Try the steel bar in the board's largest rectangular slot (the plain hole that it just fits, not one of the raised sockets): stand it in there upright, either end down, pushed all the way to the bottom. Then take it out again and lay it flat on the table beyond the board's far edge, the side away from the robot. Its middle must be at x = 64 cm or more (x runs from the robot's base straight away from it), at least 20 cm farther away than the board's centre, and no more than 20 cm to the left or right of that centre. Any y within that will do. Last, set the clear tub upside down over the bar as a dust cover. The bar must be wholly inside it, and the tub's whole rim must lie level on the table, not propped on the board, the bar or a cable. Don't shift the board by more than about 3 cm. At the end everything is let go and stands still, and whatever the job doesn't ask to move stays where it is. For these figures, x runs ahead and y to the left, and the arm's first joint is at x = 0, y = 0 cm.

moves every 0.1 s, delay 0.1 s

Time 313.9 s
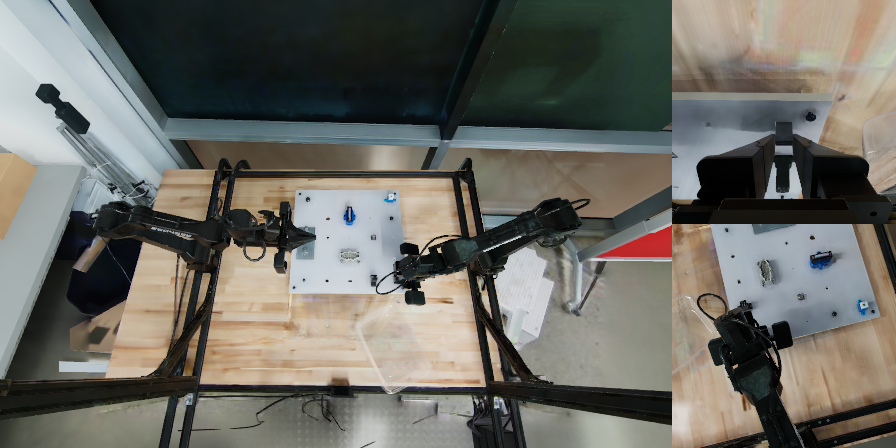C565 R545752316453588499501499400016

R501503501501500499514
R501503500500500499512
R502503500500500499509
hold
hold
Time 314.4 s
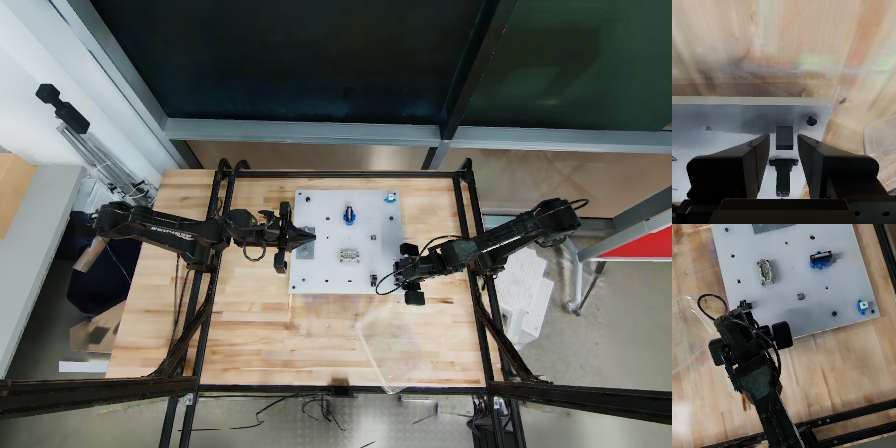C565 R545753316453588499501499400026

hold
R501501500500500493500
R500500500500500486500
R501500500500500483500
R502500500500500483500
R501499499500500483505
R501500499500500483505
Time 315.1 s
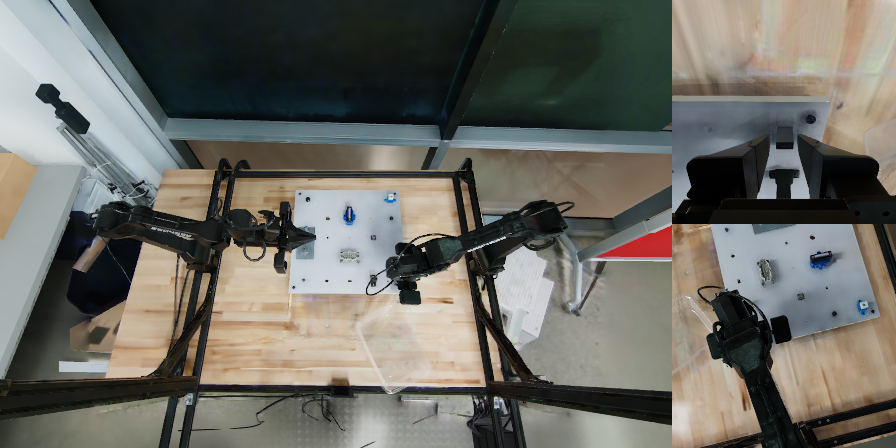C565 R546753316473596499500499400026

R502501500500500483500
R502501500500500483500
R502501500500499482500
R503501500500500482500
R503500501500500482496
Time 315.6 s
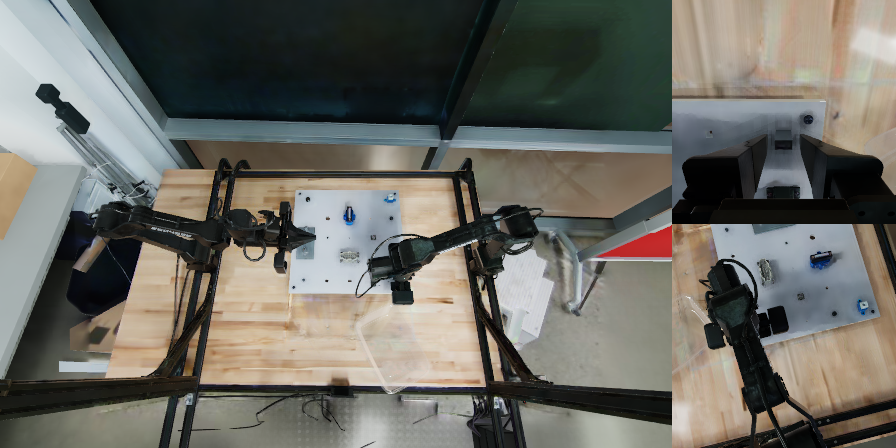C565 R548753316503600499499499400030

R504499501501500482500
R503499500500500489500
R501500500500500497500
hold
hold
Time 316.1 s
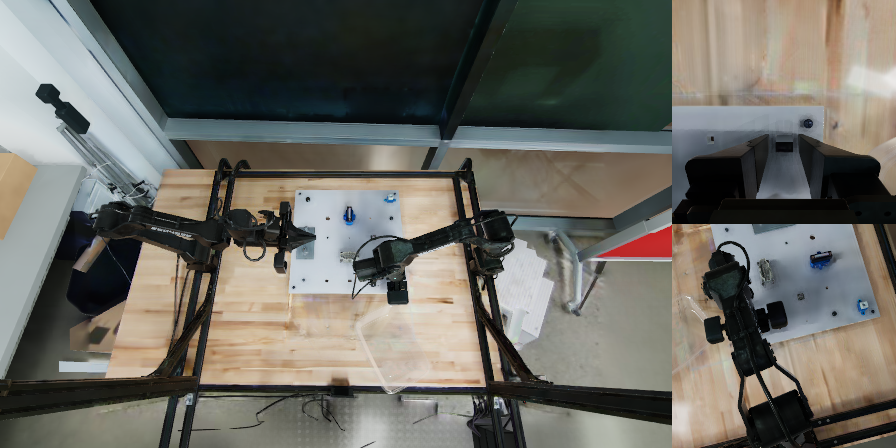C565 R550752316524597499499499400027

hold
hold
R500500500500500500472
R500500500500500500472
R500500500500500500485
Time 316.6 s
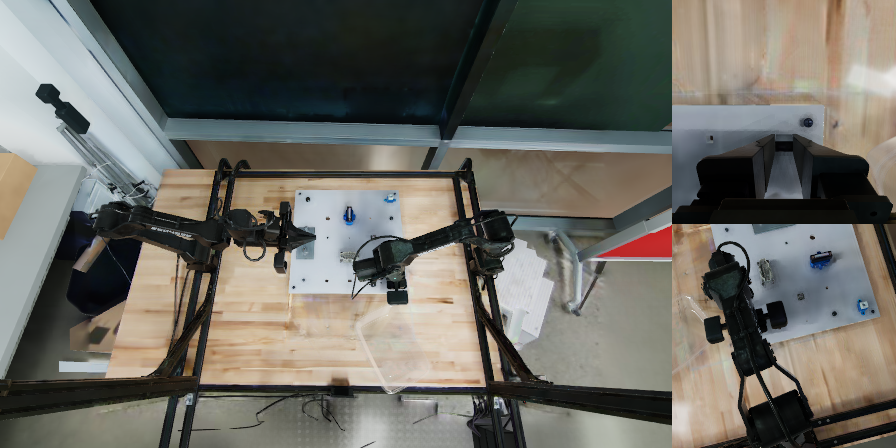C565 R549753316524597499499499400016

R500500500500500500485
R500500500500500500485
R500489500
R501478500
R500470500
R499470499
R495466496500500507490
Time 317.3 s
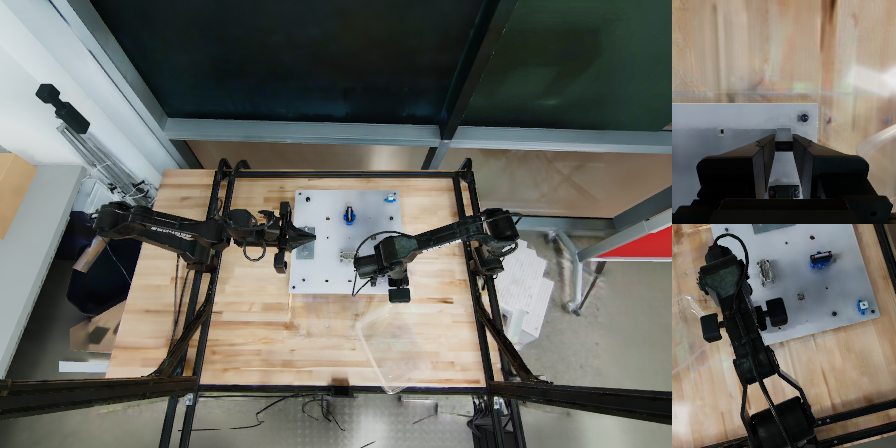C565 R549746316524597499499499400016

R489462492500499513490
R492476494500500509490
R497492498
hold
hold
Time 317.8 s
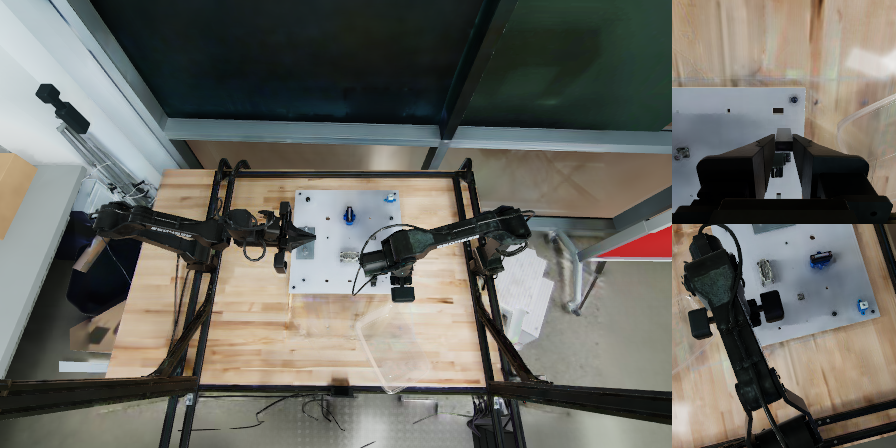C565 R547733314514599499499499400016

hold
R487495493500500507490
R474490487500500513490
R472489486499500513490
R471492487499500515490
R468496486500500518490
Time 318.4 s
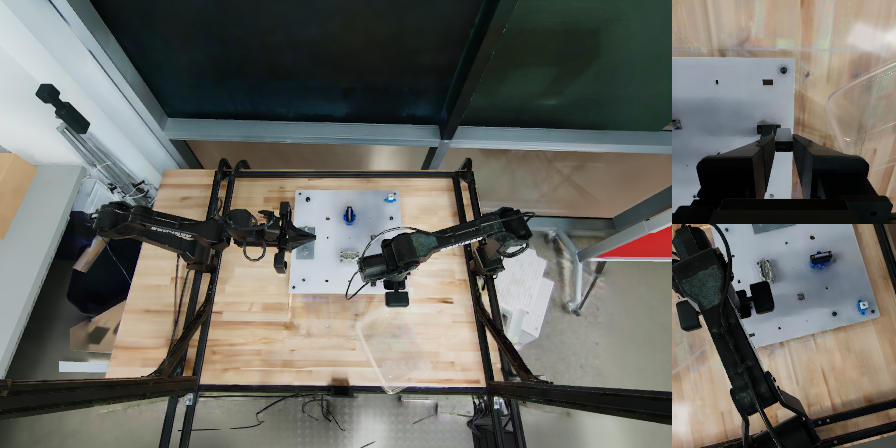C565 R538730310499600499500499400016

R478498490500500512490
R478500492500500512490
R473503491500500516490
R466503487500500521490
R466503488500500521490
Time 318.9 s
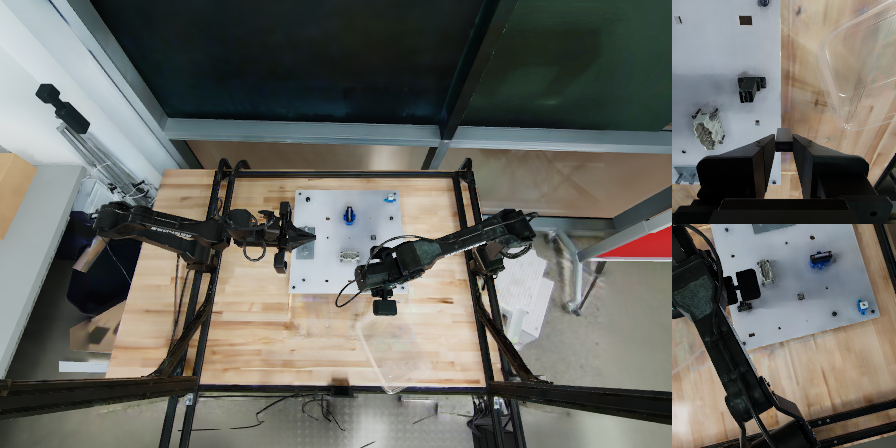C565 R525731305475597499500499400016

R466504489500500520490
R466503488500500520490
R465503488500501520490
R465504489500501520490
R464505492500501517490
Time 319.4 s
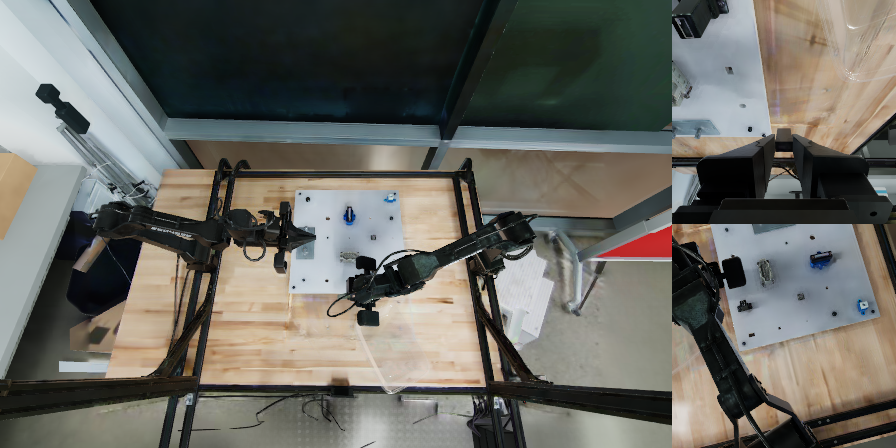C565 R507733299443582499500499400016

R463506494500501515490
R466505496500502513490
R466506497500502511490
R464506500500503508490
R463508501500503507490
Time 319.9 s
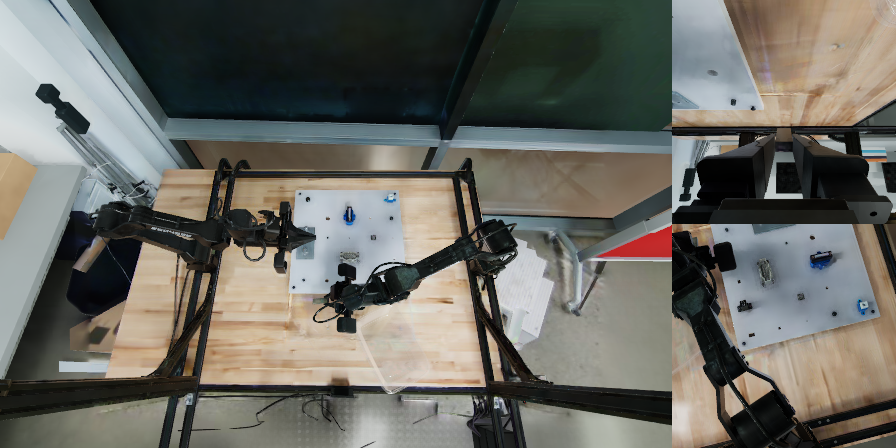C565 R487736297424565502497499400016

R477504501501502505490
R477505502500502504490
R470506502500502504490
R464509504500503504490
R477505502500502503490
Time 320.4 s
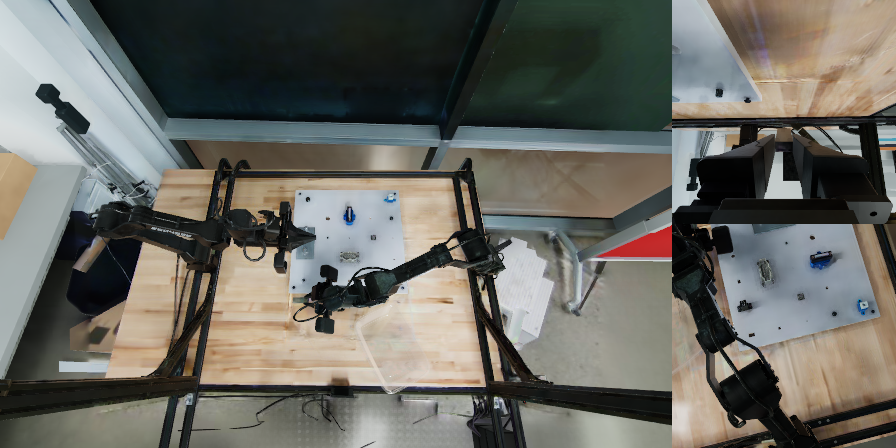C565 R472740298419558505493499400016

R477506503500502503490
R470507503501503503490
R464509504501504504490
R478505503500502503490
R479506505
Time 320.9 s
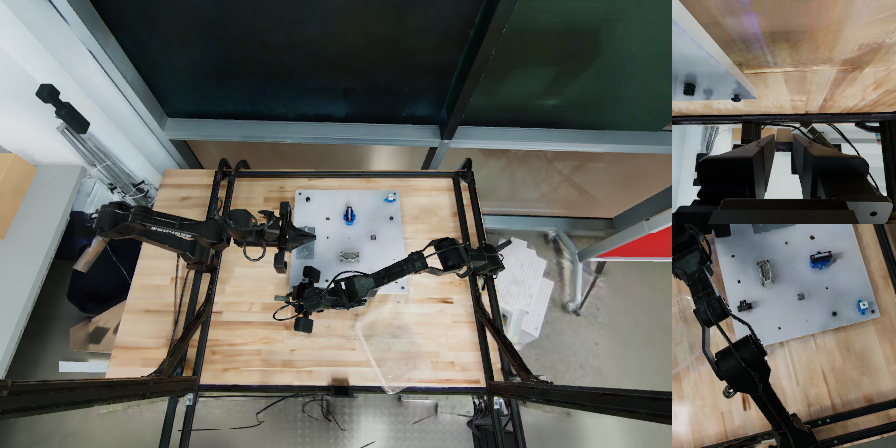C565 R458744300416554510488499401016

R473509507500501501490
R470511508500502502490
R476510508
R481509507
R485507506
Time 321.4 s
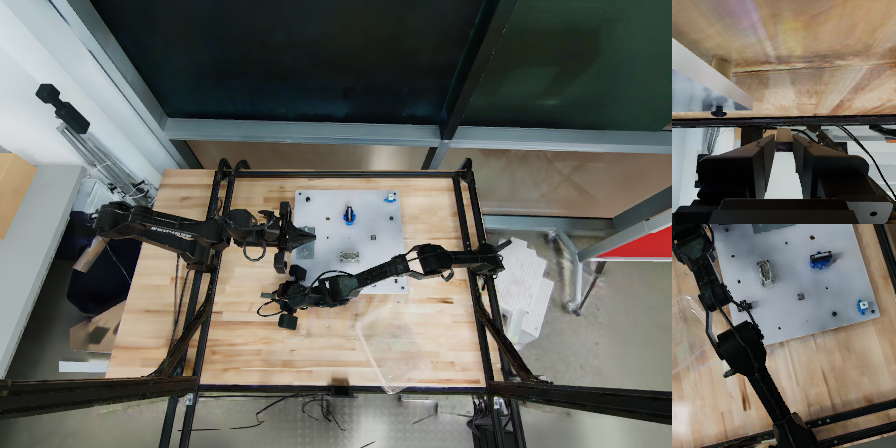C565 R446749303415552512486499401016

R488506504
R490505504
R492504502
R494502502
R496500501
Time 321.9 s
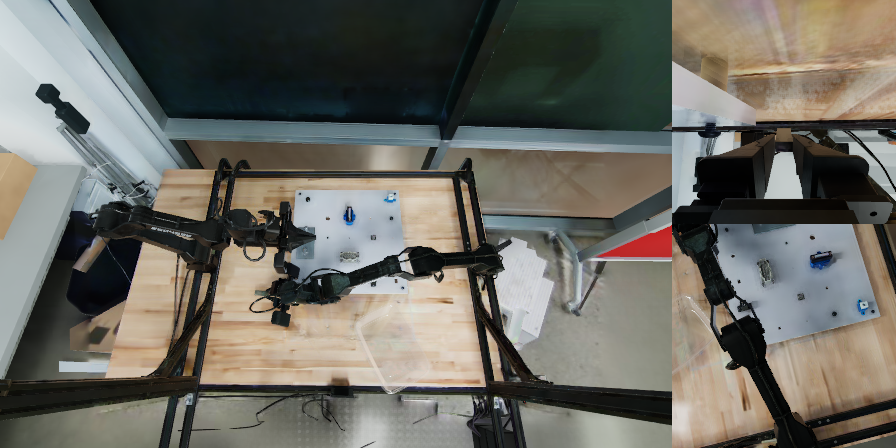C565 R441752306415552511486499401016

R497502501
R497503502
R497504502
R497504502
R498503502501500500517
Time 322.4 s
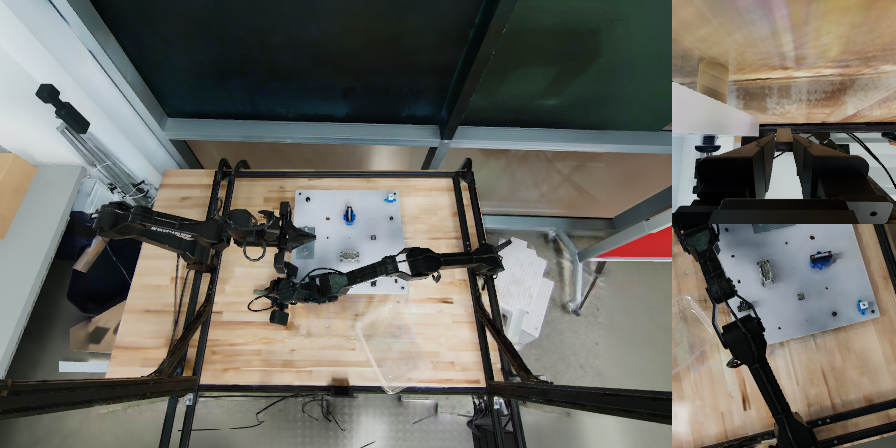C565 R439754306415552511486499401016

R499501500501500500517
R499498500500500501514
hold
hold
hold
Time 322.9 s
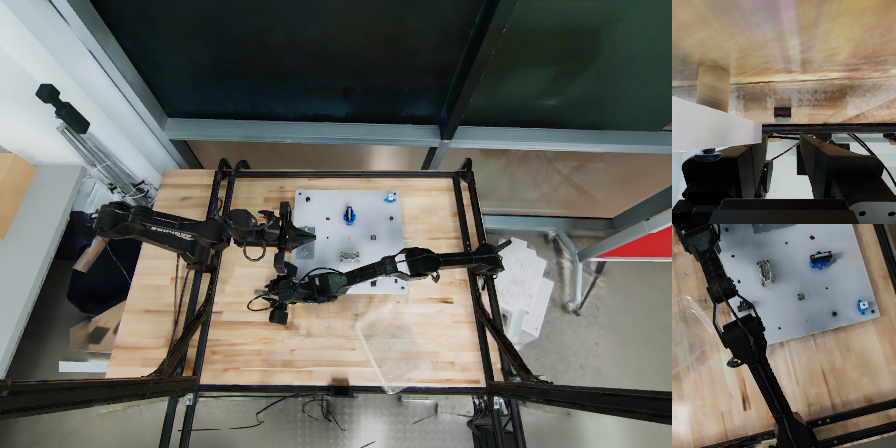C565 R439754307415552512486499401030

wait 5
R515490496500499500506
R529482492500500499506
R534481487497501497506
R533483486494501495500
R527487488494501494500
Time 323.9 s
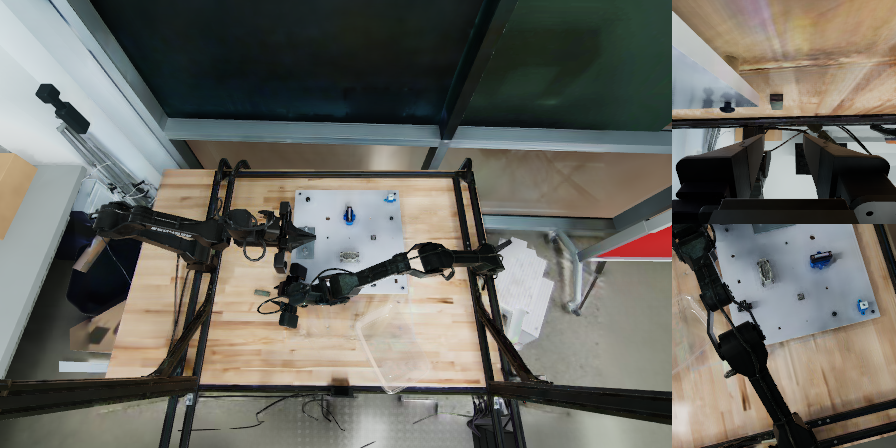C565 R449748303416554511486497401037

R527490487492502492500
R530491484490503490500
R524493487492502492500
R523494487492502491500
R527492486490503489500
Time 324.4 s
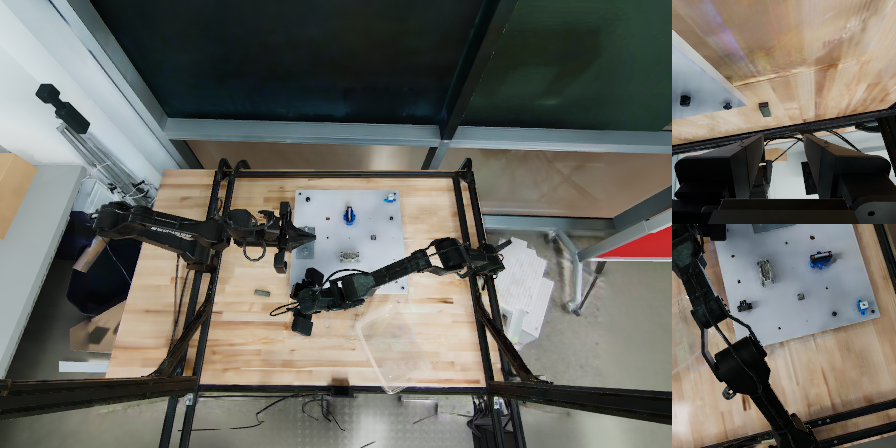C565 R462743296425566505481486403038

R523492487491502492500
R524493486491503492500
R528494485491504490500
R523494486492504492500
R522495485493504492500
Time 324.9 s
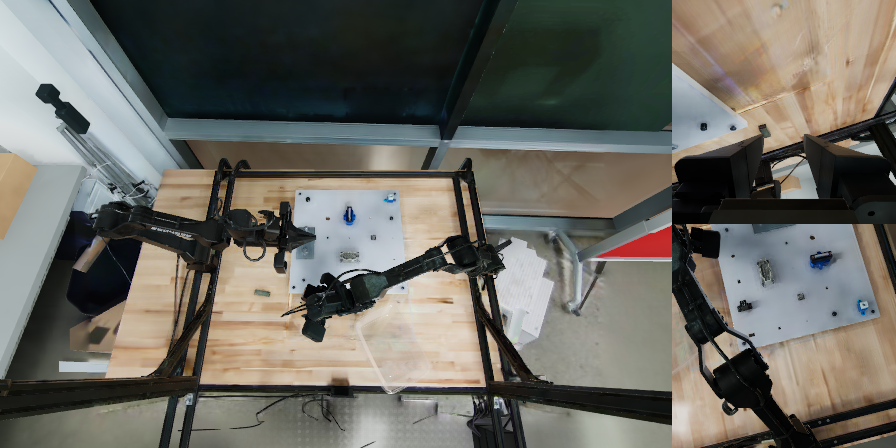C565 R476739289437577499471475408038

R527496484492506490500
R523496486493506492500
R523497485493507491500
R527498483493509489500
R521498486495507492500
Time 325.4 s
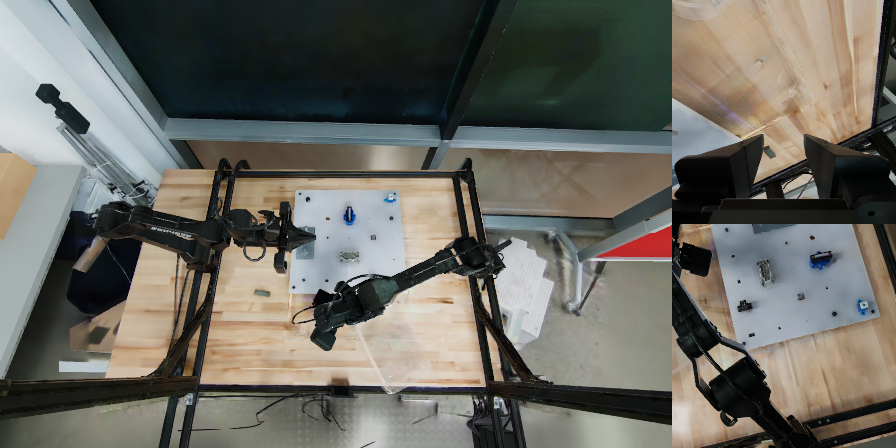C565 R488737282449586495457470415038

R520499486496507492500
R525500483495510490500
R519499487496508493500
R520501487496508492500
R525501483495510489500
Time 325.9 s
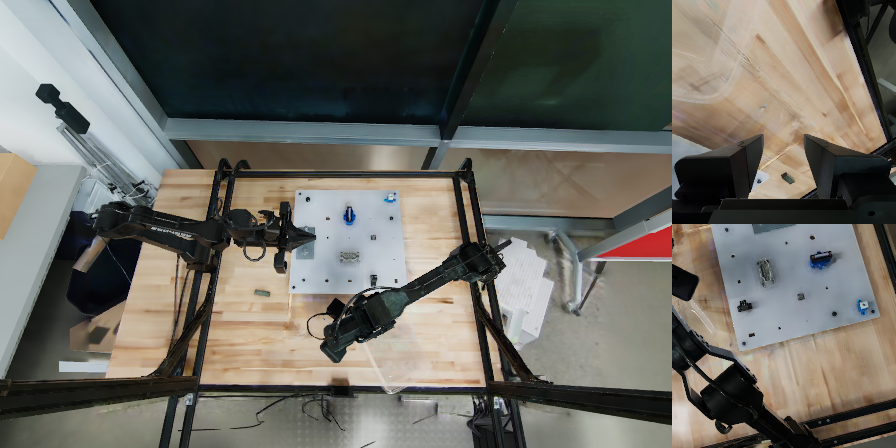C565 R499736274460592494442470424038

R520500486496508492500
R520501487496507492500
R525500484495510490500
R519499487496508493500
R519503487497508492500
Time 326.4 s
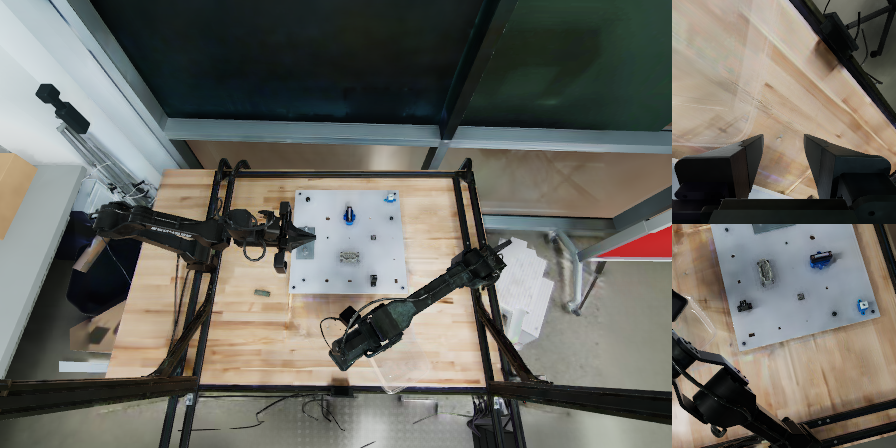C565 R511736266475596493426476437038

R520504485497508492500
R520504485497508492500
R514507489499507494500
R511508490500506496500
R510509491500505496500
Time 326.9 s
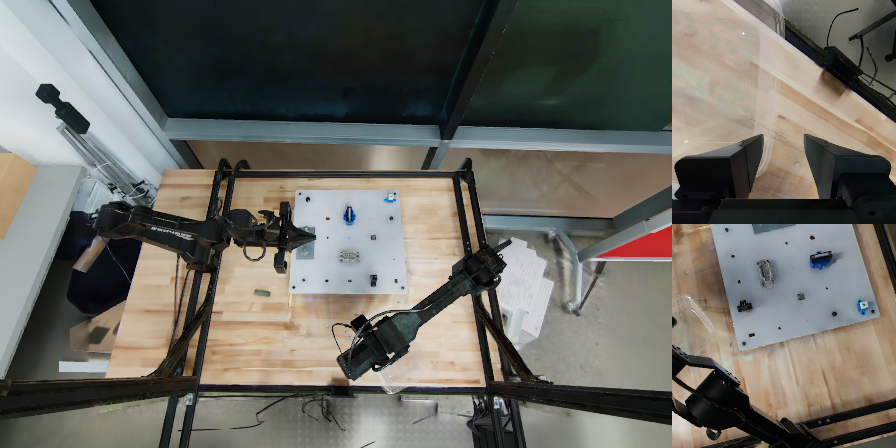C565 R519738260484598492417482448038

R508507493500503497500
R506506495500503497500
R505504496500503498500
R504504496500502498500
R504504497500502498500
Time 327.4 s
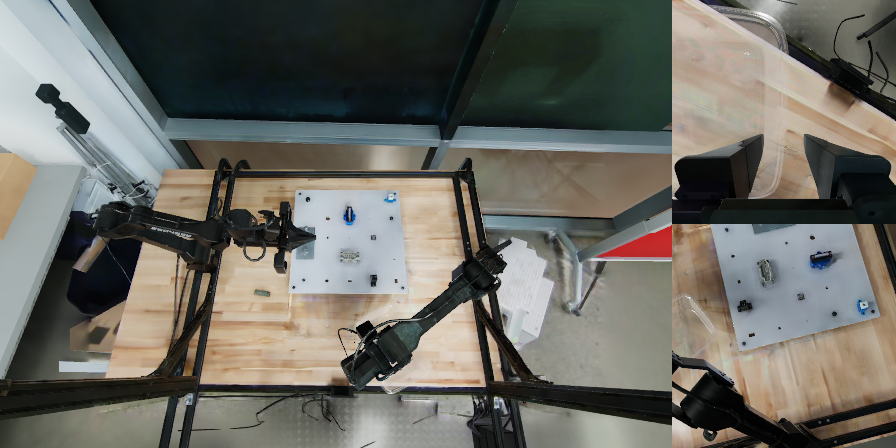C565 R523740257488599493413486453038

R504504496500502498500
R504503496
R502502497501501499500
hold
hold
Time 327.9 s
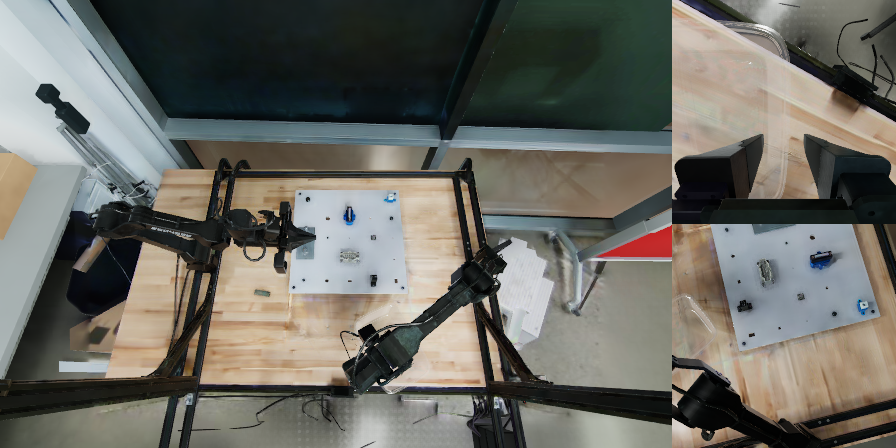C565 R524742255490599493412488454038

hold
hold
R499509500501500498500
R499515499502500496500
R499517500502500495500
R500510500501500497500
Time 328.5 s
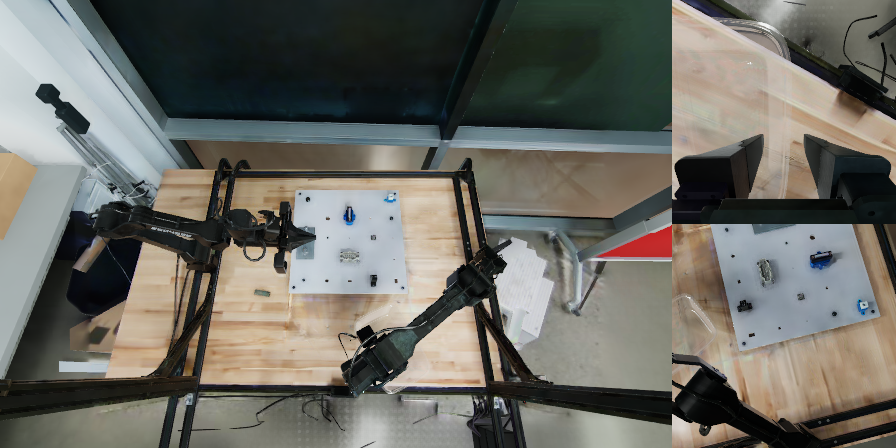C565 R524745255494600495411492455038

R501508500501500497500
R501508500502500497500
R500508500
R500507500501500498500
R500507500
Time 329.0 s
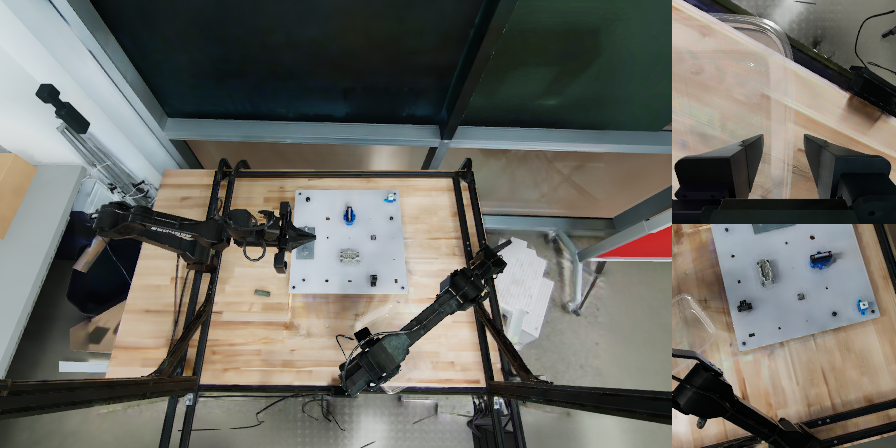C565 R524750255498600498411497455038

R500506500501500498491
R500506500501500498491
R501504500500500499494
R500503501500500500469
R501501500500500500470
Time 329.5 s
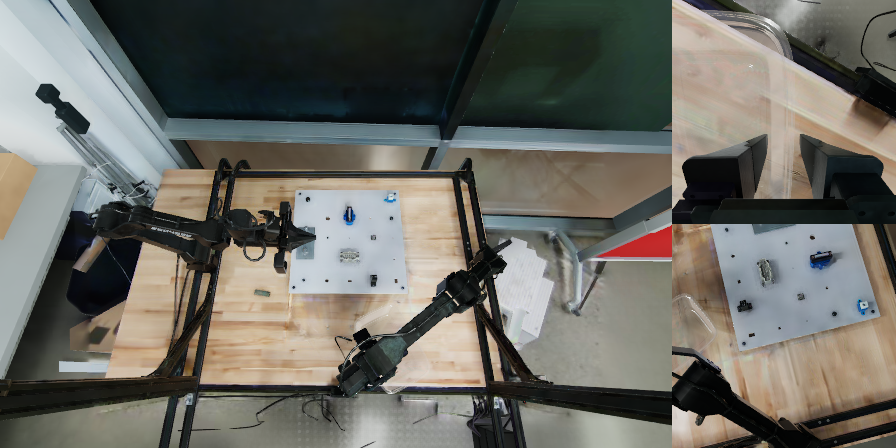C565 R524752255501600498411500455024

R500499500500500500482
R500501500500500500488
R500500500500500500488
R500501501500500500488
hold
hold
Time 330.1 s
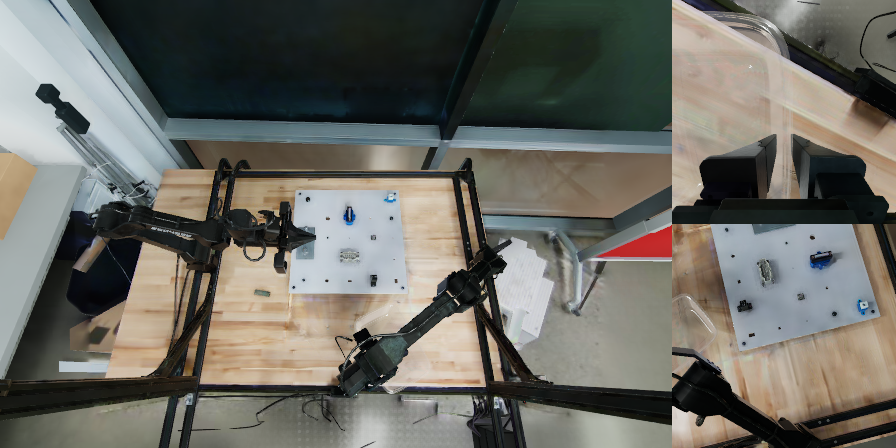C565 R524752255500600498411500455013

hold
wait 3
R504493502
R507485503500500501490
R511476505498500503490
R513471506497500505489
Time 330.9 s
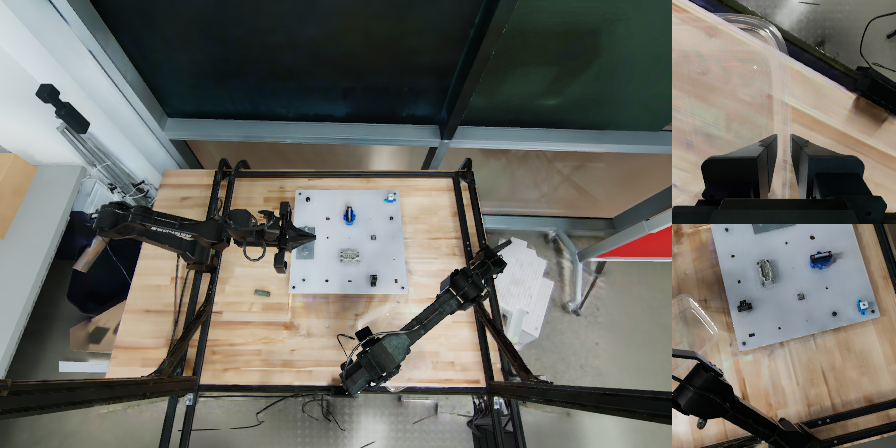C565 R526748256500600498411499455010

R510465505495500509491
R506462503494500512493
R502476501496500509495
R500490500499500503495
R500499500500500500495
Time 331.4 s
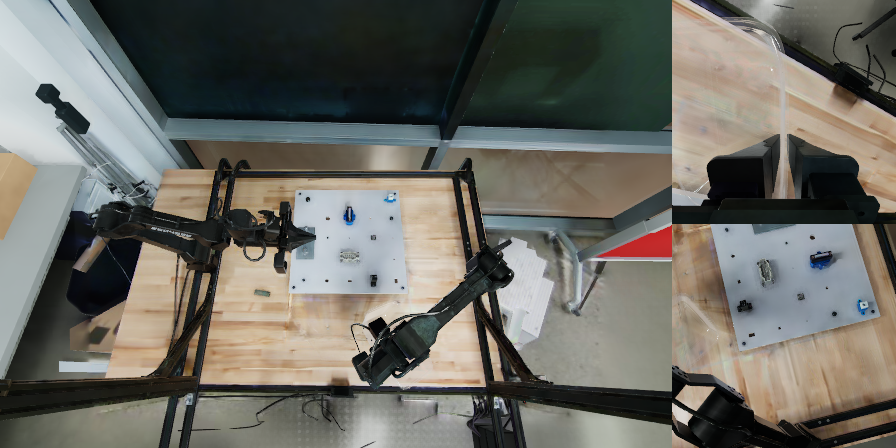C565 R529735258486599491412483455005

hold
hold
hold
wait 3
R494488504496501507495
R487478508493503515495
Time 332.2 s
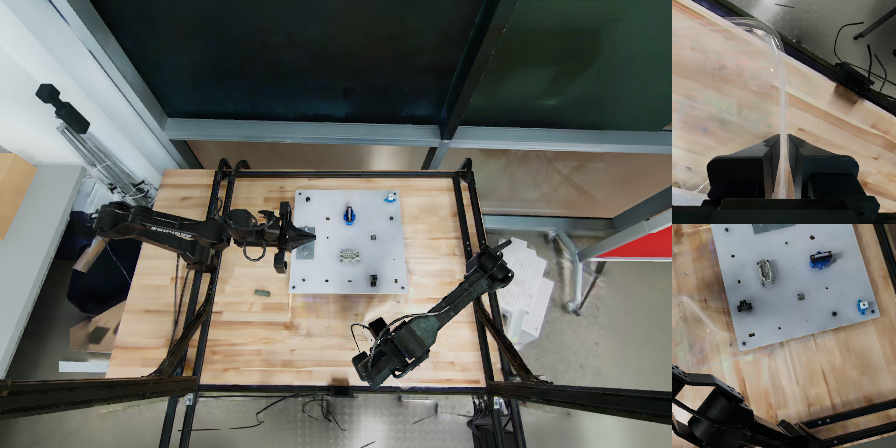C565 R529735258486599491412484455005

R483473510491504518495
R483475510492504518495
R480479509492503518495
R476481509493503518495
R471486509493503518495
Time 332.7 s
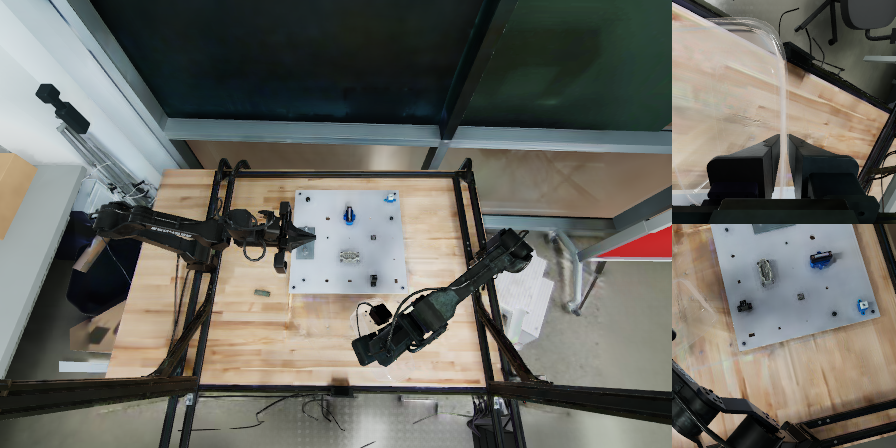C565 R519722262456587479420451465005

R468488509493503519495
R466490508493503519495
R466490508493502519495
R466490509493503519495
R466490508493503518495
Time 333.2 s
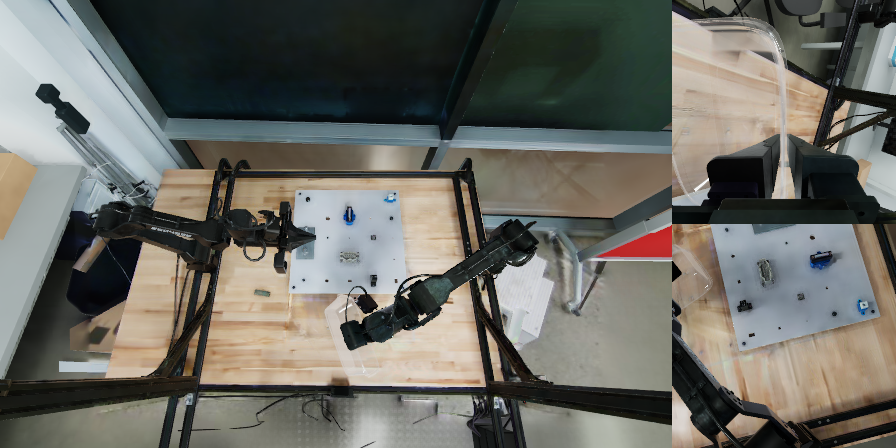C565 R504717266432568473437426476005

R466491508493503518495
R465493509494503519495
R465494508494502519495
R464495509494502519495
R478498506496502511495
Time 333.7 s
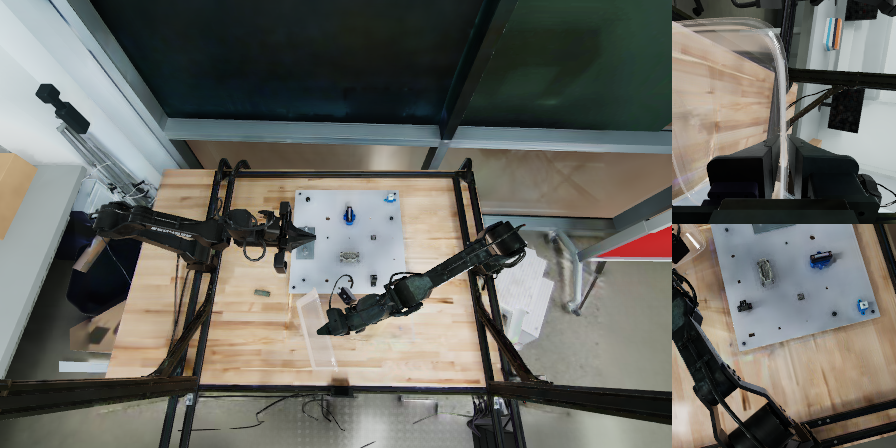C565 R485712270413539471463408488005

R478499506497502511495
R471499506496502514495
R476499506496502512495
R477499506497501511495
R471501506496501514495
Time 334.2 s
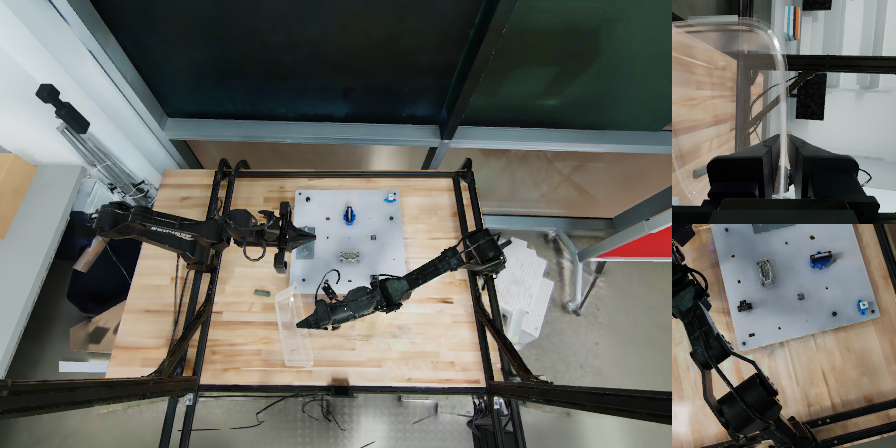C565 R470711274405514472486401496005

R475501507497502512495
R475502508497502510495
R470503507497502511495
R467504511497503512495
R467505510498503511495
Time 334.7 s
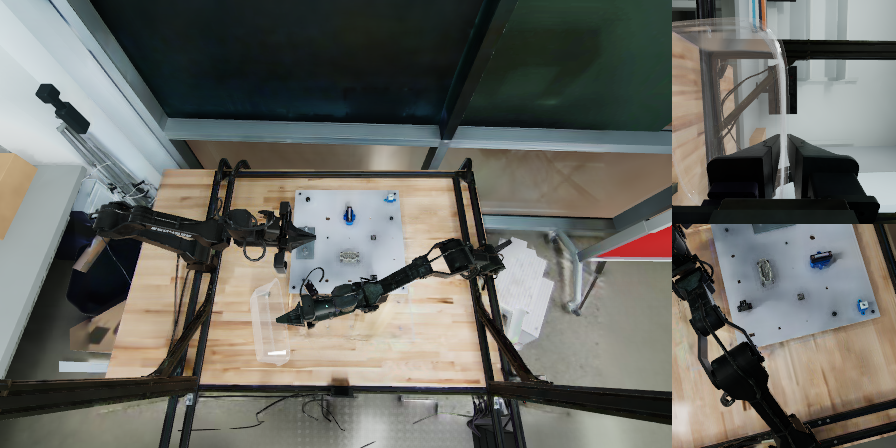C565 R456712278403493475507400502005

R466507511498503509495
R467509510498502508495
R479506508499501505495
R484509505500501503495
R483511505
